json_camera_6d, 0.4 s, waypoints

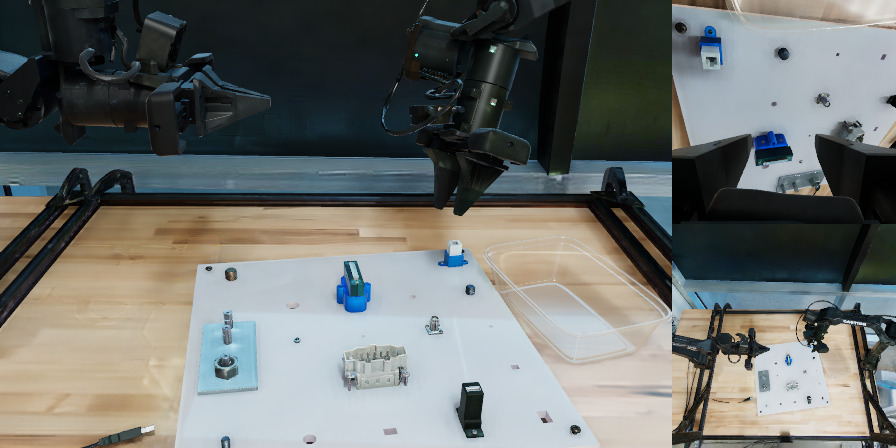R 141 -25 784, -28 96 8, 28 16 -95, 50. Camera 464, 0 -90 -44
{"arm": {"position": [0.141, -0.025, 0.784], "rotation": [0.919, 0.246, 0.309, 0.276, 0.161, -0.948], "gripper": 0.050}}

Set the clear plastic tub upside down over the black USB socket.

{"arm": {"position": [0.183, -0.033, 0.816], "rotation": [0.944, 0.132, 0.302, 0.287, 0.119, -0.950], "gripper": 0.050}}
